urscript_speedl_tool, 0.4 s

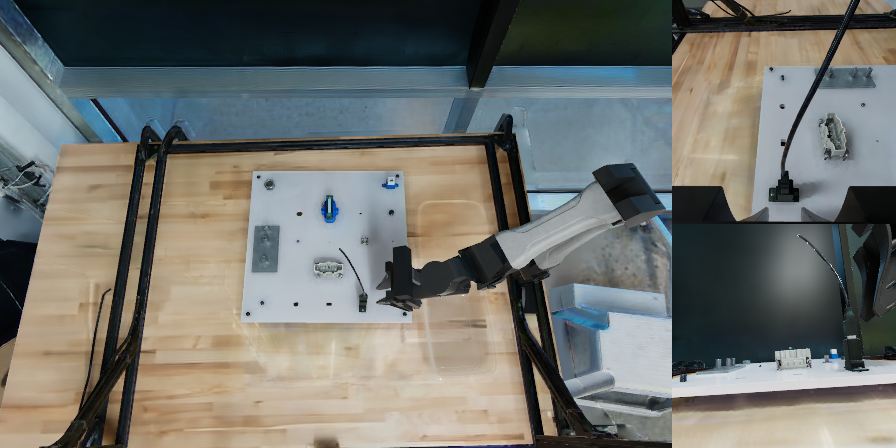R 84 977 245, -85 53 2, 2 0 100, 28. Camera 1083, -1 92 39, 100 1 0

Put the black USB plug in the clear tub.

speedl(in_tool([0.004, 0.000, 0.011, 0.00, 0.01, 0.00]), a=5)
rq_move(157)
